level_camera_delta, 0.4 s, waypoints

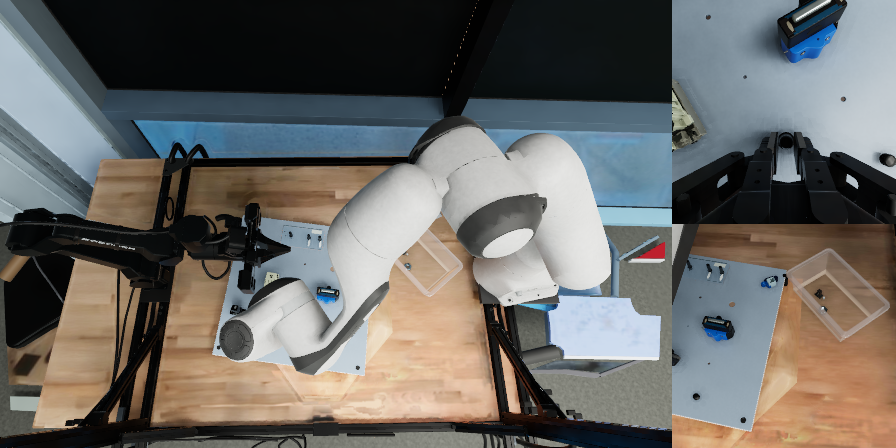R -96 1016 163, 20 95 25, 77 0 -64, 15. Camera 1072, 1 92 39, 100 -1 0

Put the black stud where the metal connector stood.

R500501500500500500516
